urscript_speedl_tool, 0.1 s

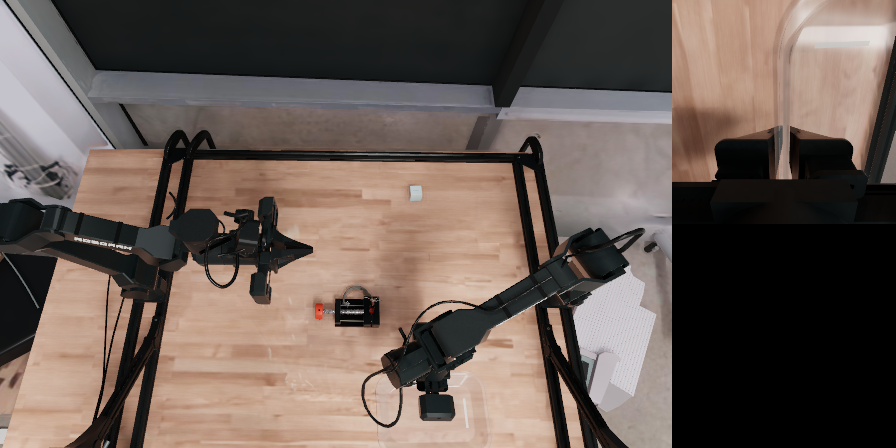R 183 1000 113, -1 97 -25, -1 -25 -97, 2. Camera 1057, 0 90 43, 100 0 0

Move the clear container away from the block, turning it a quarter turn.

speedl(in_tool([-0.003, -0.007, 0.015, -0.03, 0.02, 0.04]), a=5)
rq_move(254)
